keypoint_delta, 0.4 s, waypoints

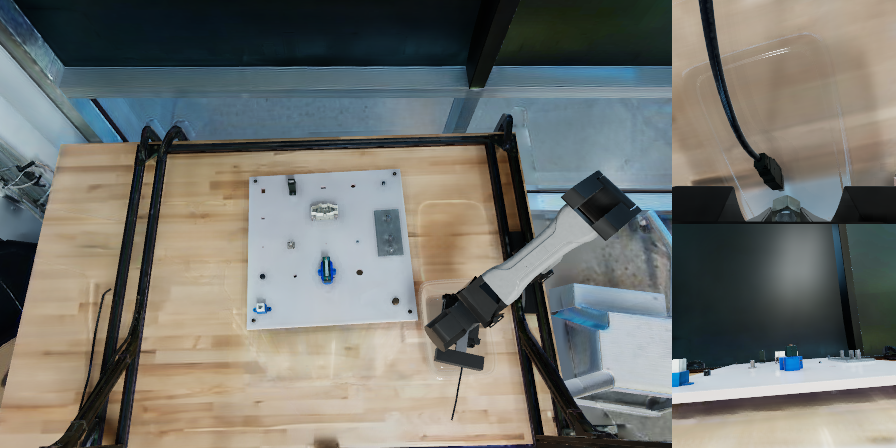R 254 1063 238, 0 100 -1, -98 0 22, 21. Camera 1083, -1 92 39, 100 1 0

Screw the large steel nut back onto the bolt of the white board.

R500470500479500505521500495
